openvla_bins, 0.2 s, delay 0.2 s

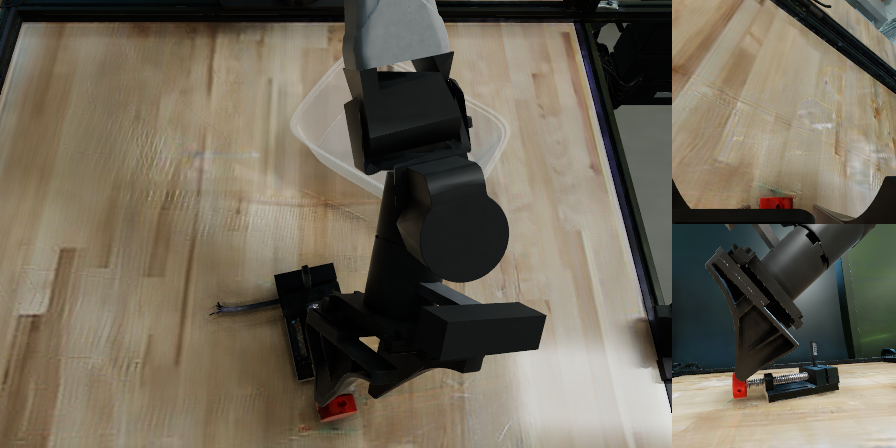R 11 141 522, -17 97 19, -84 -4 -54, 53. Camera 584, 0 -45 -89

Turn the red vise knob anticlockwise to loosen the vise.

126 131 132 128 121 131 145
